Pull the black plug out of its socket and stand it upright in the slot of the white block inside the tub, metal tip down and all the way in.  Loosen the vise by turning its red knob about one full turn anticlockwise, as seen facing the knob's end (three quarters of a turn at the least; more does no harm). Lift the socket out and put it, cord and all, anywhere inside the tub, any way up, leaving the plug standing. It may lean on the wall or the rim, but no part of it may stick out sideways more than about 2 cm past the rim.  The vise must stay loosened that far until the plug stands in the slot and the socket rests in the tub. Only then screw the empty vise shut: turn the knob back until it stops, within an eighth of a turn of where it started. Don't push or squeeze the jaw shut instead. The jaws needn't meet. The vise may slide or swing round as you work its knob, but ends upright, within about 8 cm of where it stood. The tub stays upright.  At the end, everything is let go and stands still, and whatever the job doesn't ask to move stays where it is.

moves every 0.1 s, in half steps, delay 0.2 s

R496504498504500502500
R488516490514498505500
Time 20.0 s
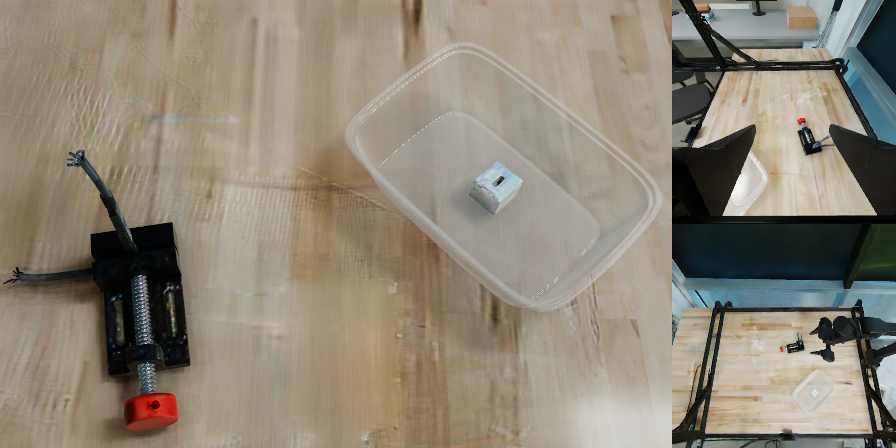C562 R488569320497562422400498502087

R479532479526498509500
R467550473537494514500
R457564470547492514500
R449576474554490512500
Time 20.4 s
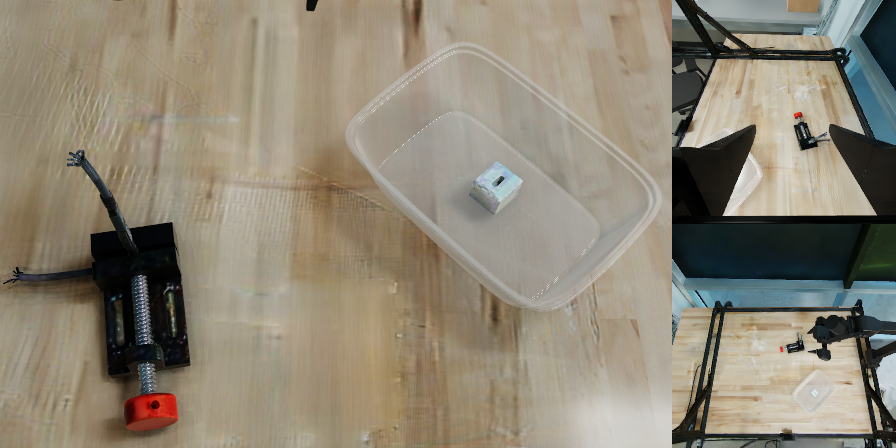C562 R485574317495572431400494501086

R447582480558488510500
R444586488558486504500
R446584496556484500500
R452576502550484496500
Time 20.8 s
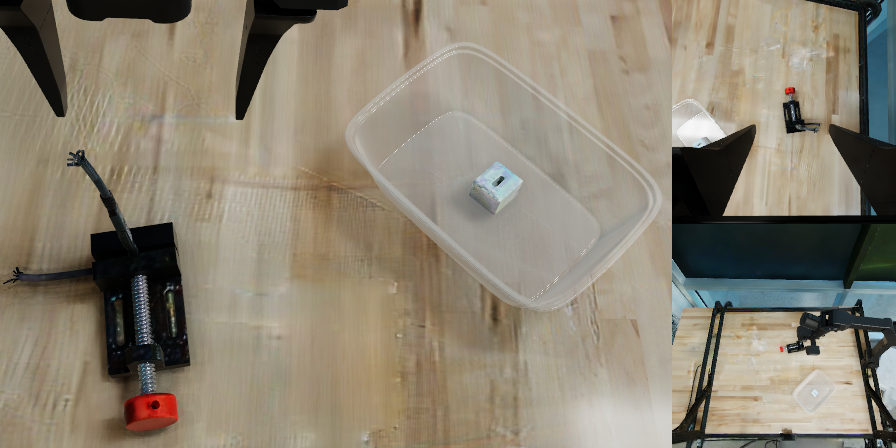C562 R474589313492592462401487489086

R462564506542488494500
R472548507532490493500
R484530505520494495500
R494510500506498498500
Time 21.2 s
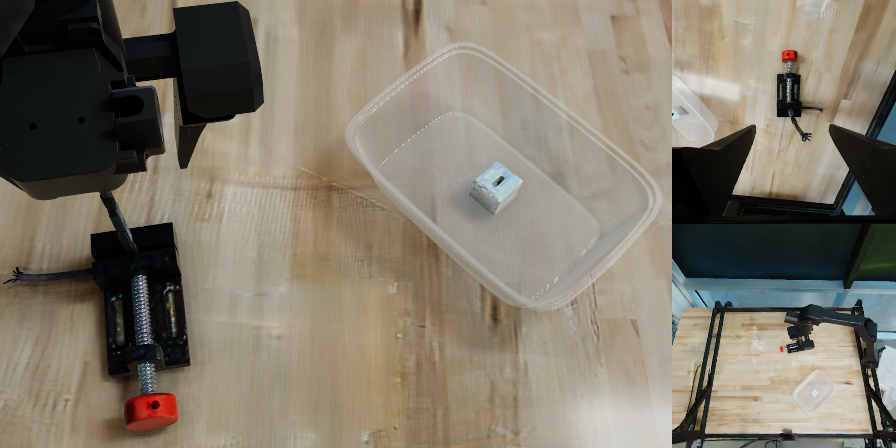C562 R465604314497600494403496477086

hold
hold
hold
hold
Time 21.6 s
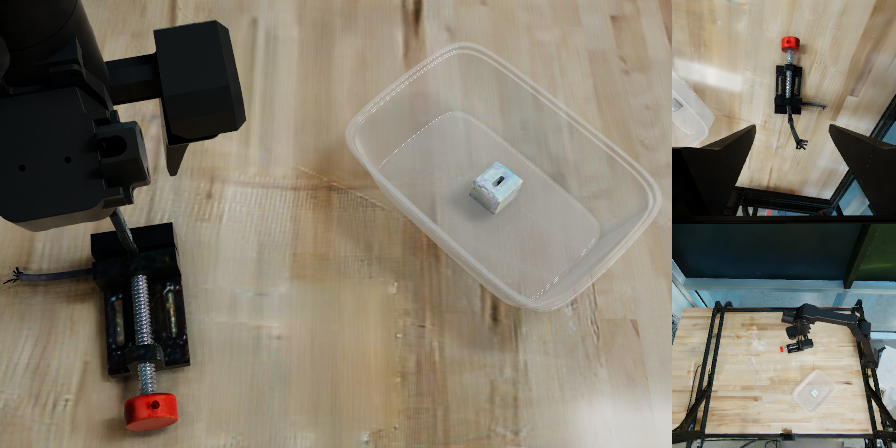C562 R464607314499600500403499475086

R500510500500500500460
R500520502500500500460
R502528500500500500460
R500528500500500500466
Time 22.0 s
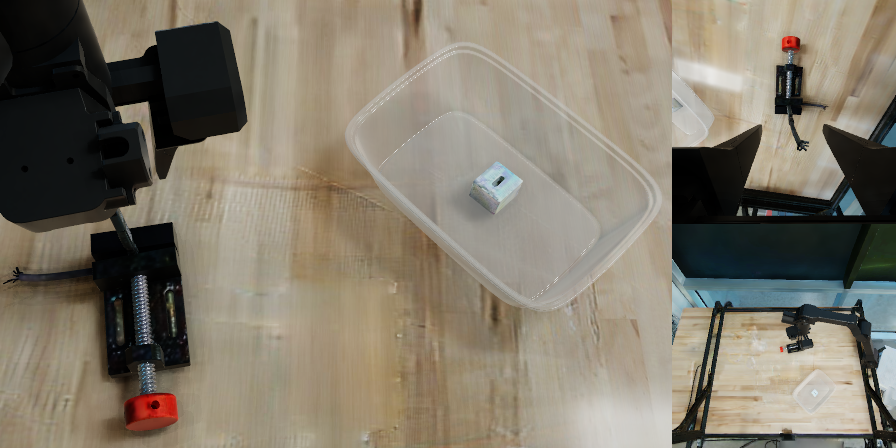C562 R464608314499600500403499475061

R500530500500500500488
R500524502500500500495
R502524502500500500506
R500524500
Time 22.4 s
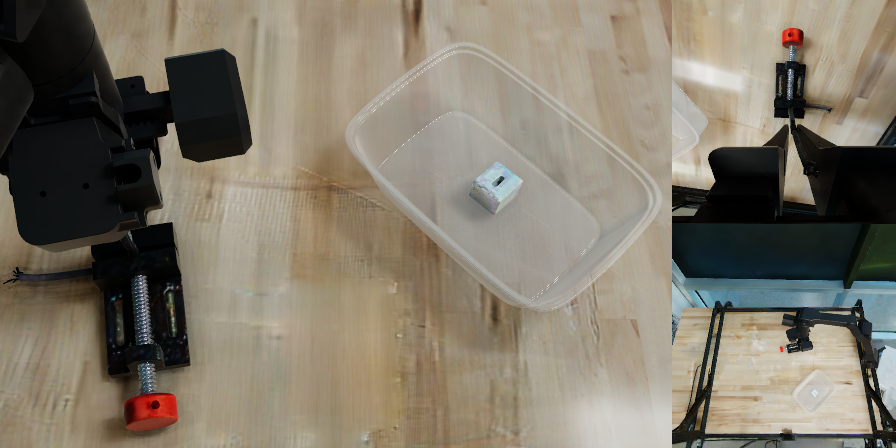C562 R464614315499600500403499475014

R500518498
R500508498
R500500500500500500485
R500500500500500500485
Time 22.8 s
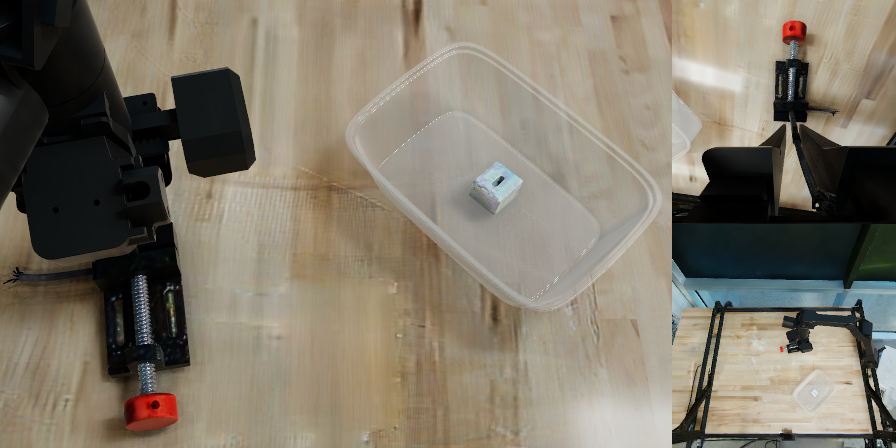C562 R464617315499600500403499475015

R500502500500500500495
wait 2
R500496500
R500492500
R500484500
R498478500
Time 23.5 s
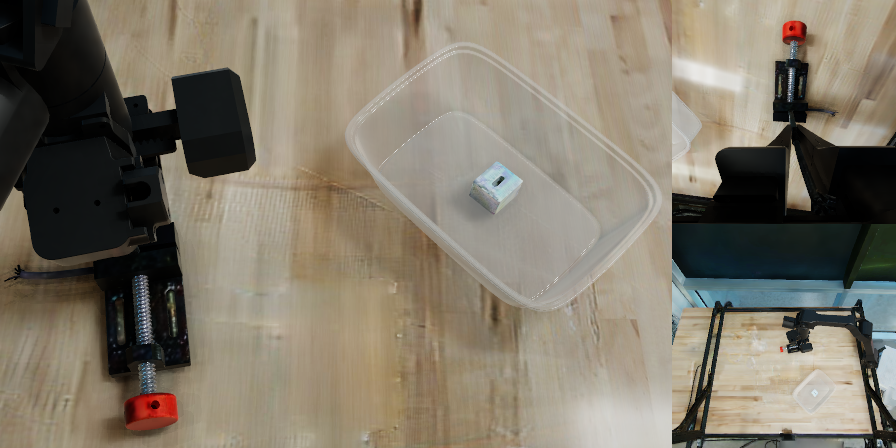C562 R464617315499600500403499475004

R498442500
R500408500
R500434500
R502480502
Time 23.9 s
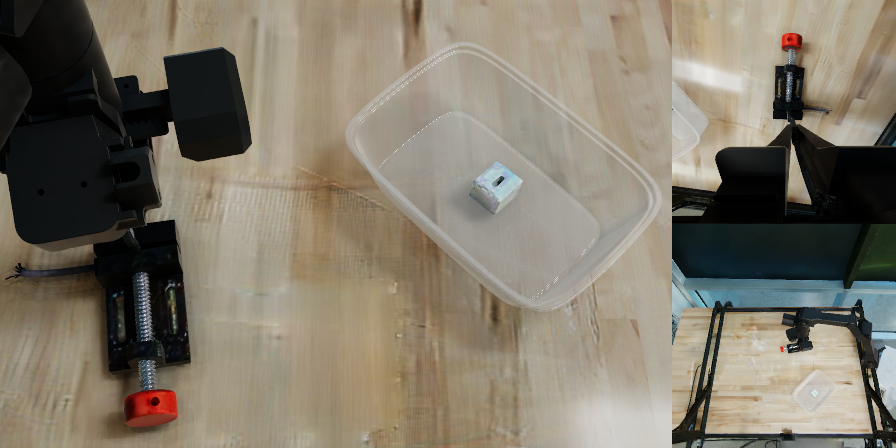C562 R464609314499600499403498475004

R498504498
hold
hold
hold
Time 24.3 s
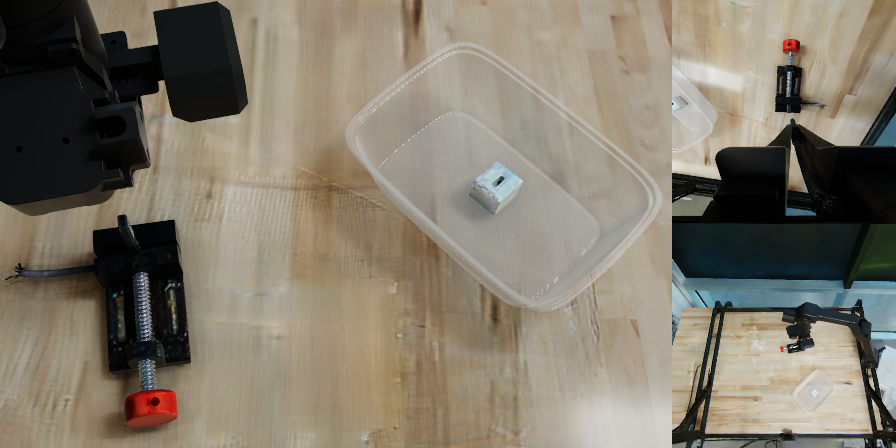C562 R464604315499600500403499475004

R504500498502498500496
R514502495500488500496
R530506495500474500496
R546512496500462500496
R560514495500450500496
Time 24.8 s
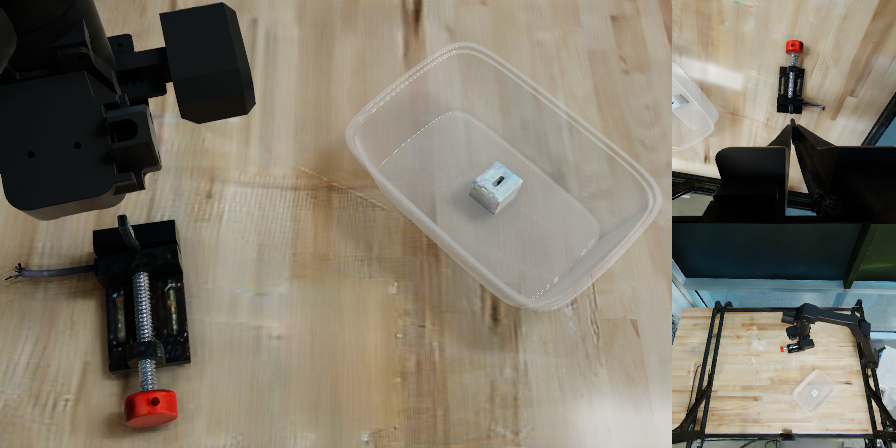C562 R466604314499600500404499470004

R572516495500440500496
R582518499500432500496
R588520504500426502496
R594524508500420502496
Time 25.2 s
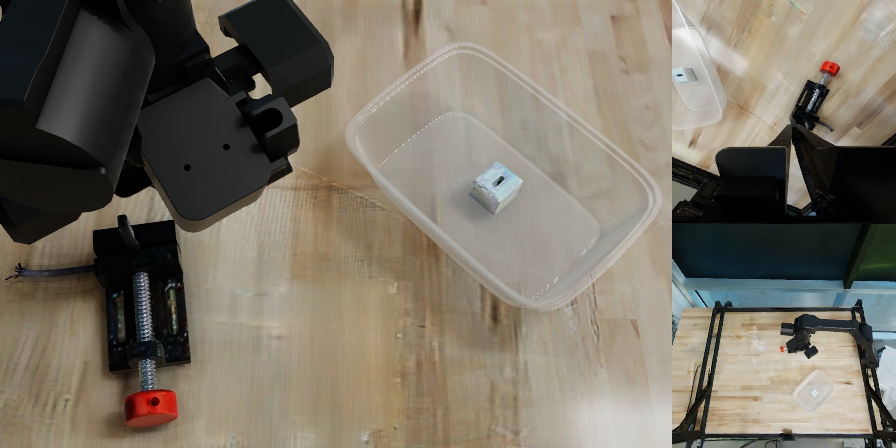C562 R478607313500600500421500438004

R597524514500416502496
R597524520500414500496
R595526528500414500496
R591526534500416502496
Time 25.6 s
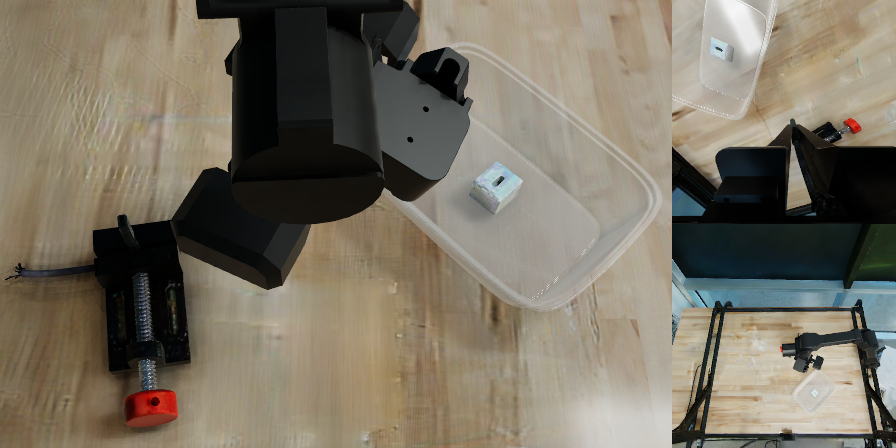C562 R500612316500600500474500403004

R589524536500418502496
R582524539500422500496
R570522539498428500496
R560520539498436500496
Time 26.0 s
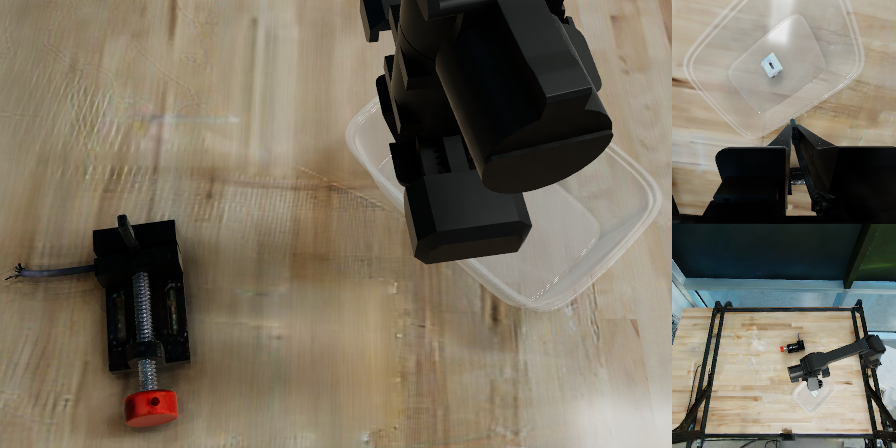C562 R516617322500600500524500403004

R551516534500444500496
R541514530500454500496
R529510523500466500496
R517504515500480500496
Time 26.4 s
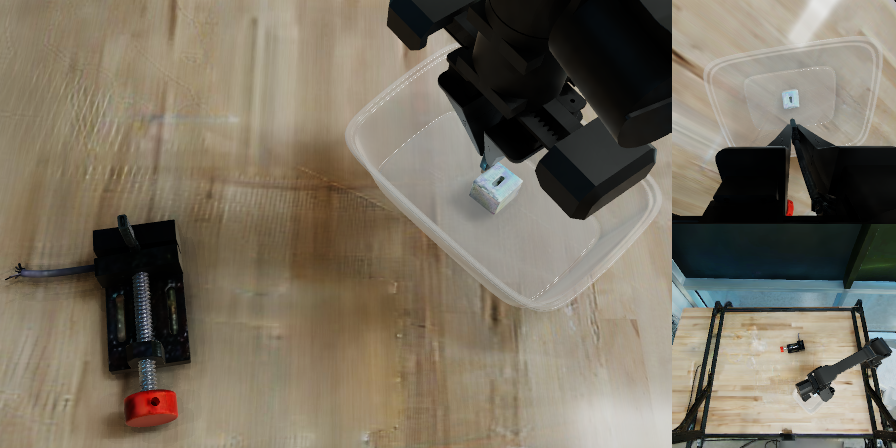C562 R527621329500600500563500422004

R506502506500494500496
hold
hold
hold
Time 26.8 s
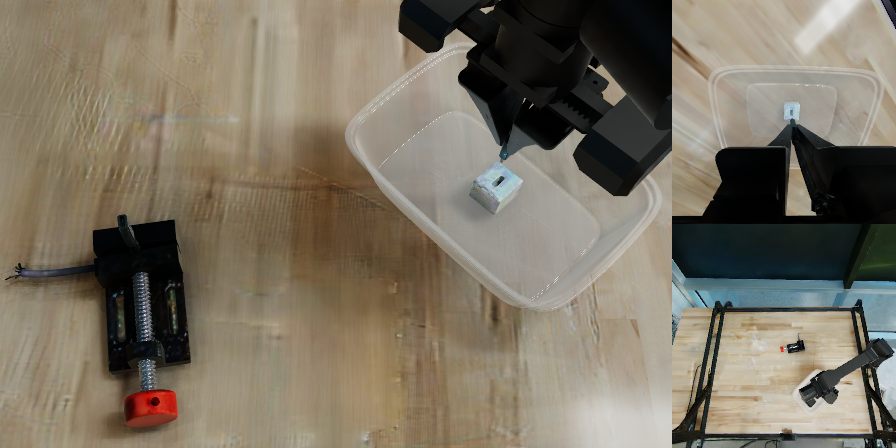C562 R531622332501600500572500430004

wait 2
R500504500
R500506498
R500508498
R502510500
R502510500
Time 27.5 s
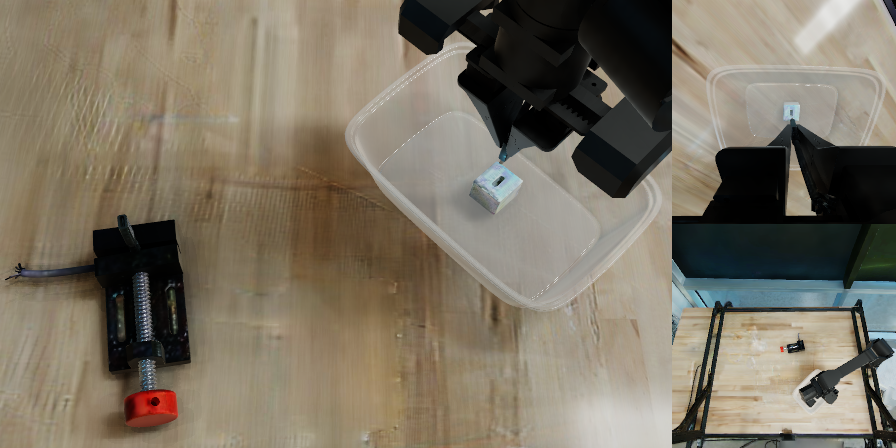C562 R531622332501600500572500430004

R500510500
R500508498
R500510500
R500510500
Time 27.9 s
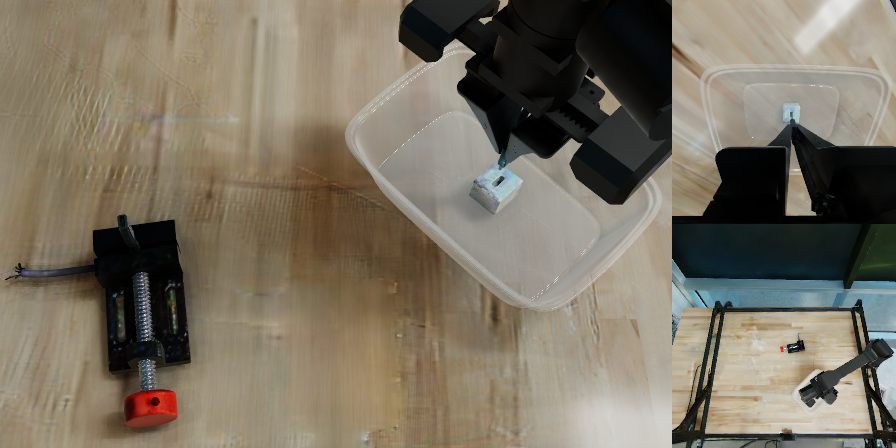C562 R531624332501600500572500430004

R500510498
R502510498
R500510498
R500510500
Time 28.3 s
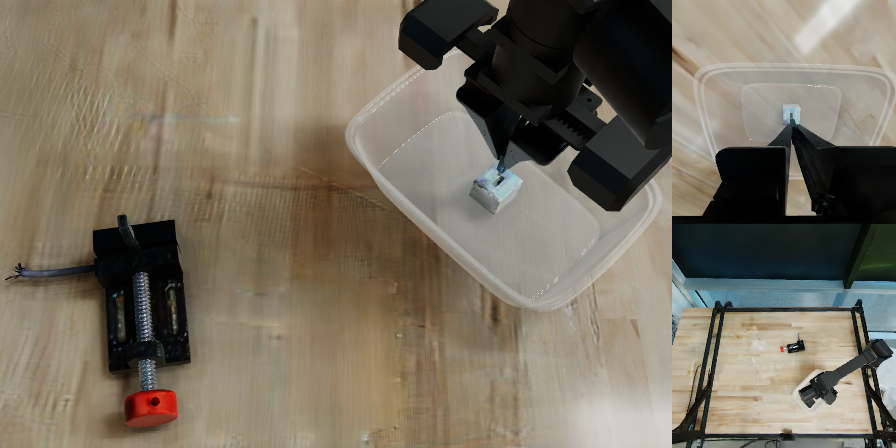C562 R531626331501600500572500430004

R500508500
R500508502
R500508502
R500508500
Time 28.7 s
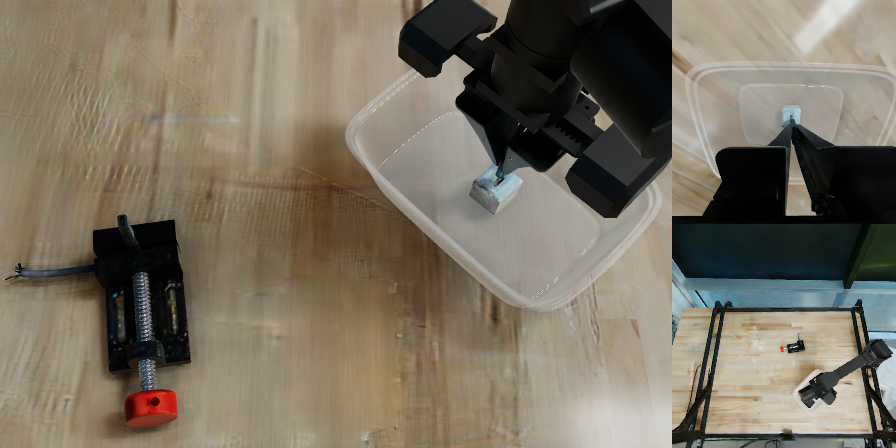C562 R531628331501600500572500430004

R500508498
R498510500
R500510502
R500510500
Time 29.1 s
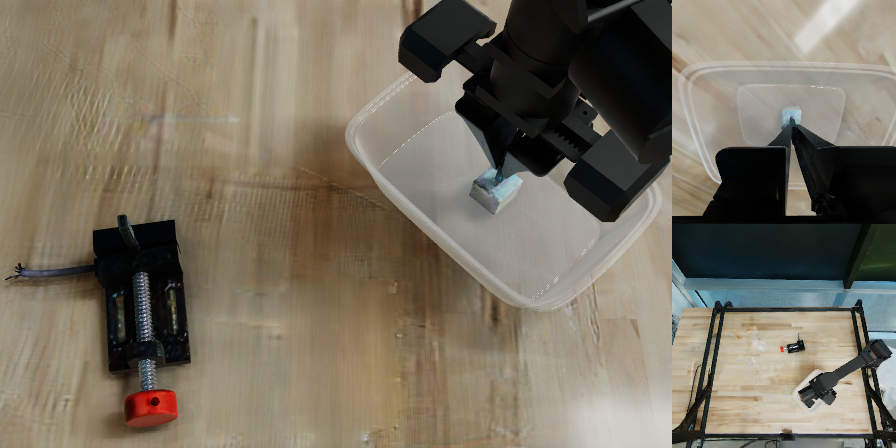C562 R531629332501600500572500430004

R500506500
R500506498
R500508500
R500506500
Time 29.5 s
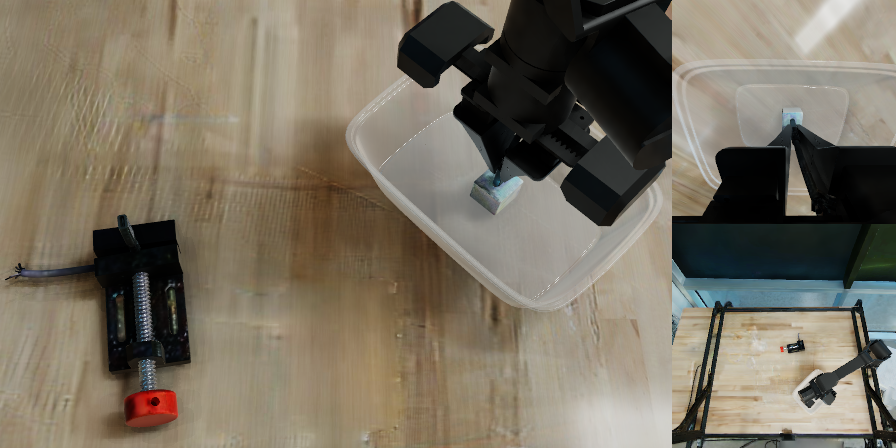C562 R531631332501600500572500430004

R500500500
R500500500
hold
hold
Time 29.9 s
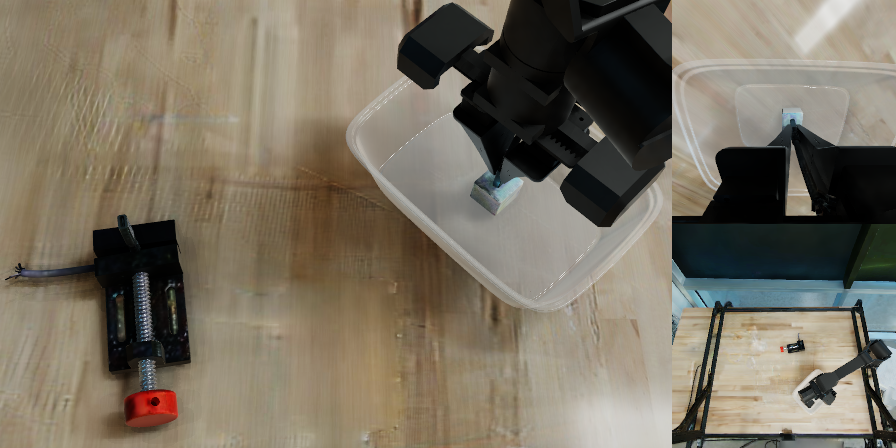C562 R531631332501600500572499430004

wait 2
R500502500500500500520
R500500500500500500520
R500498500500500500535
R500496500498500500516
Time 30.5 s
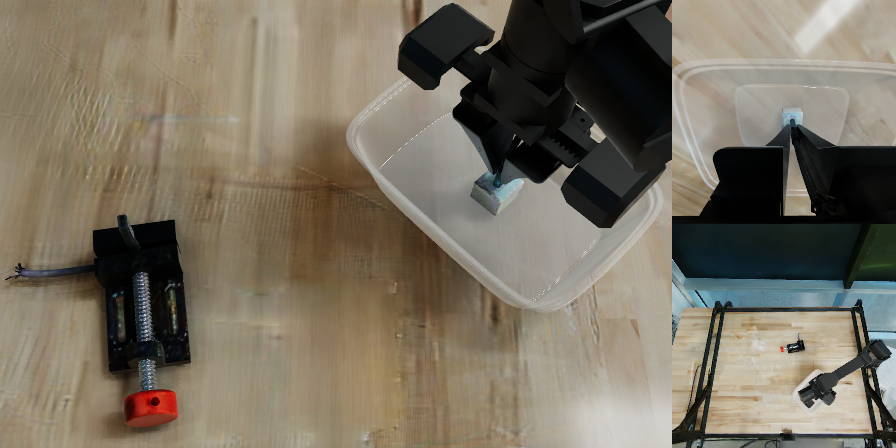C562 R531631331501600500572499430017

R500464500500500500509
R498434500
R498406502
R498398502
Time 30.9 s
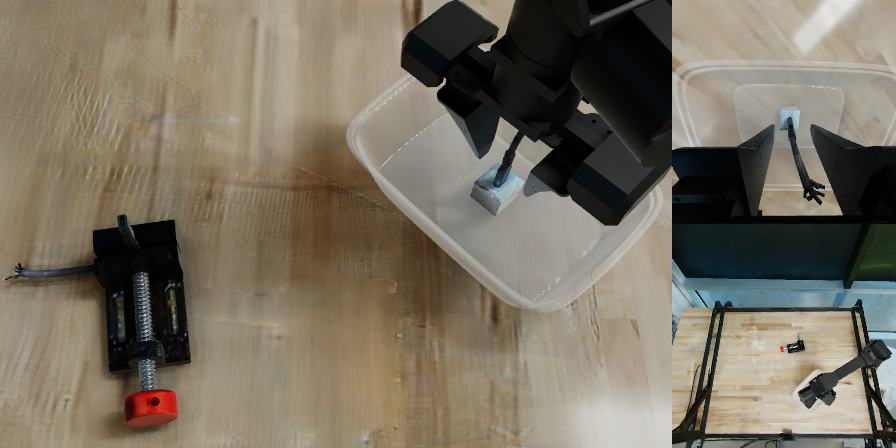C562 R531627331501600500572499430042

R498390502
R498390502
R498432502
R500478502
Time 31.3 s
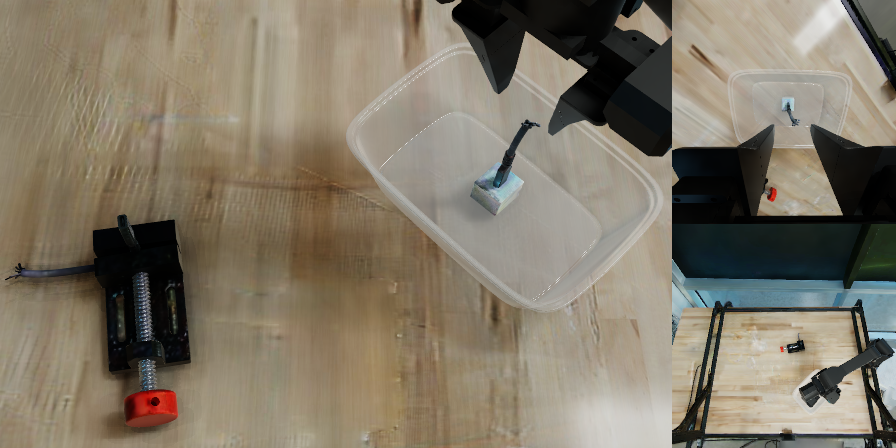C562 R531607331501600500572499430042

hold
hold
hold
R498500496498502500500
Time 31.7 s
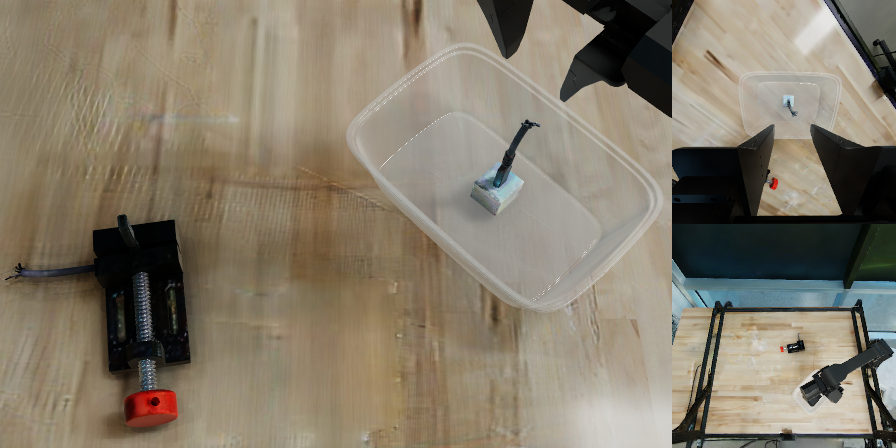C562 R531601331501600500572500430042

R492504490498510500500
R487510479496520500500
R481516467494530500500
R476520459492538502500
R468524451490546502500
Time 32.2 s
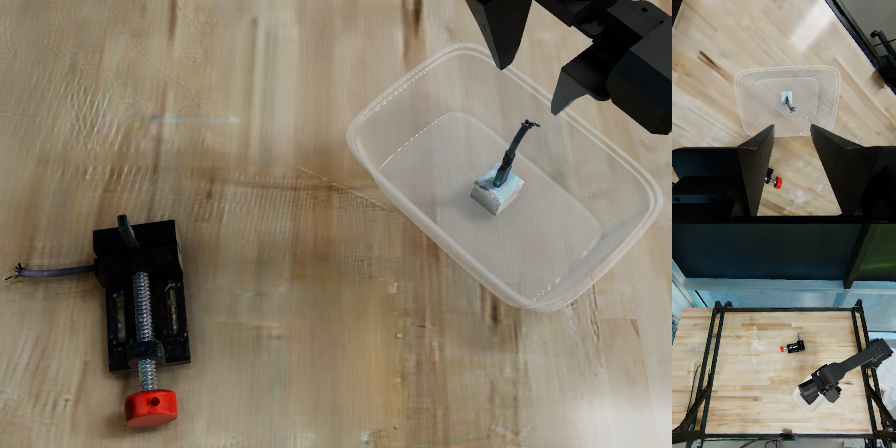C562 R530602329501600498565498424042

R460526444488552501500
R452528440486558499500
R449532438484564497500
R441534437482568497500
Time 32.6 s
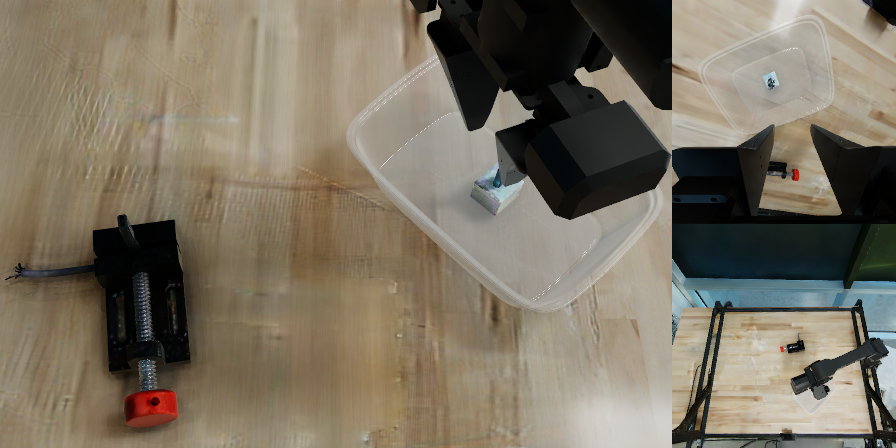C562 R523607319498600491537492407042

R435534435482572497500
R429534437482572497500
R424534441480572495500
R420532447478572495500
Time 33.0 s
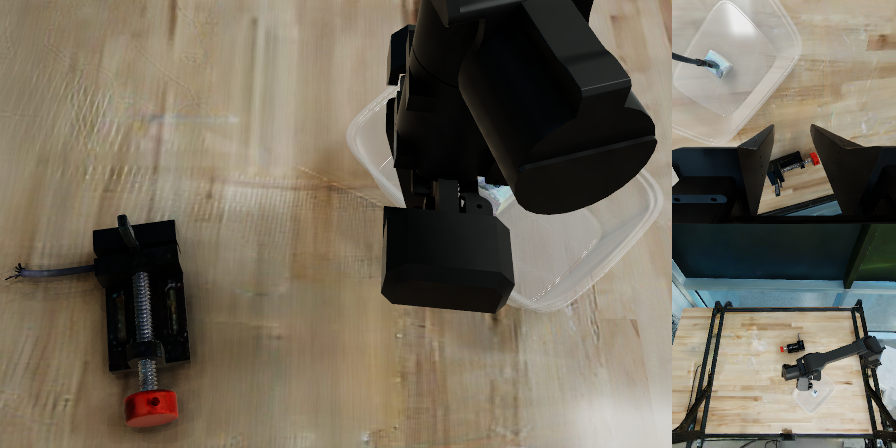C562 R511614306492598481490480402042

R418530451478572493500
R418528457478570493500
R421528463478566493500
R425528469480560495500
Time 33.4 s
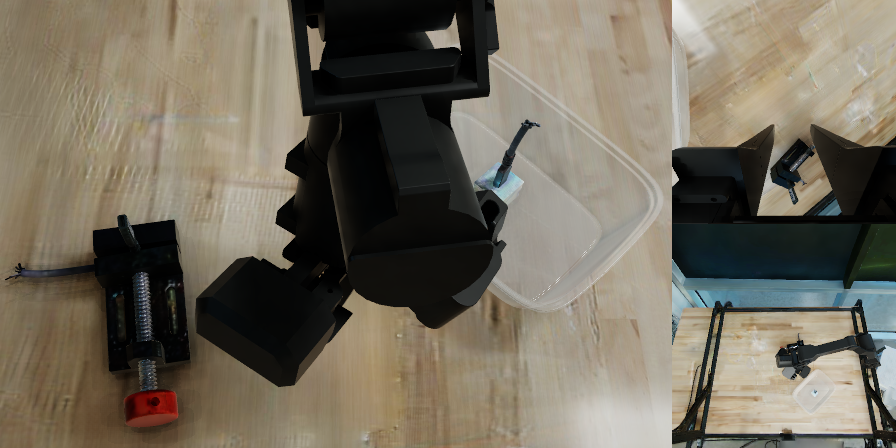C562 R493622295482594472440467427042

R429524475482554495500
R435518479482548493500
R443518484484542495500
R454514488486534495500
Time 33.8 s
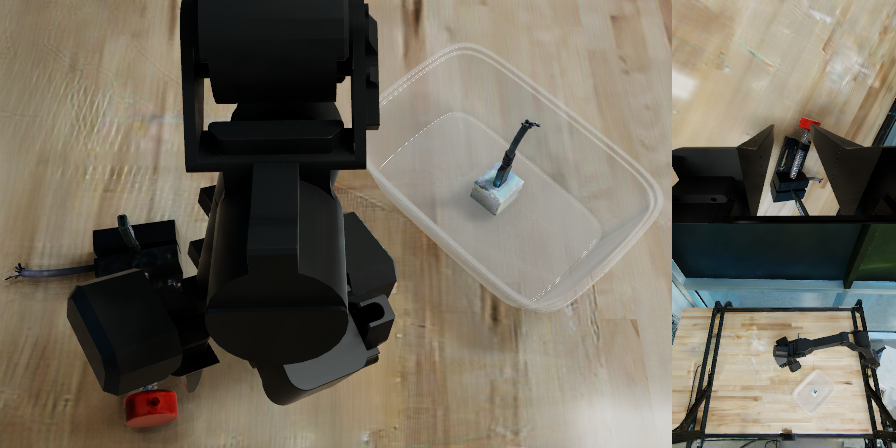C562 R480627290474592469418462456042

R468510493490524498500
R480504497494514498500
R492502498498506500500
hold
